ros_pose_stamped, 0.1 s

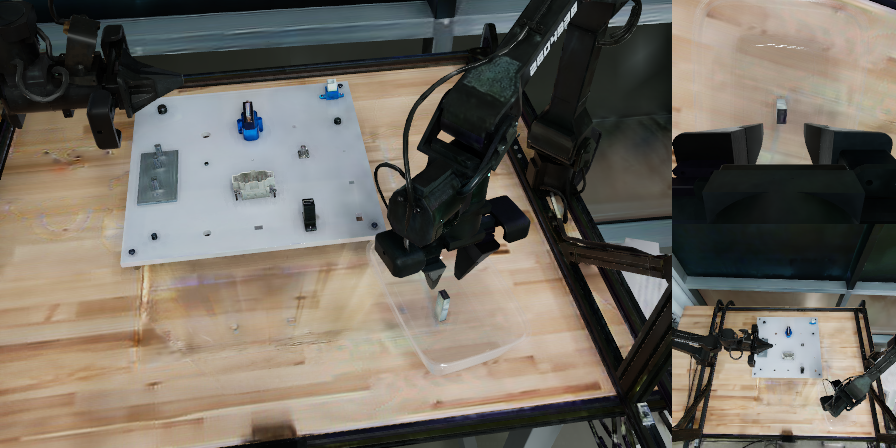R 229 214 87, 3 8 -100, 96 28 5, 35. Camera 432 715 759, -8 -67 -74, -99 13 0
pose: {position: {x: 0.2288, y: 0.2142, z: 0.0866}, orientation: {x: -0.597, y: -0.801, z: -0.041, w: 0.011}}
gripper: {position: 0.0349}

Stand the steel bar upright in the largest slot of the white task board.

pose: {position: {x: 0.2271, y: 0.2174, z: 0.0719}, orientation: {x: -0.601, y: -0.799, z: 0.000, w: 0.001}}
gripper: {position: 0.0339}
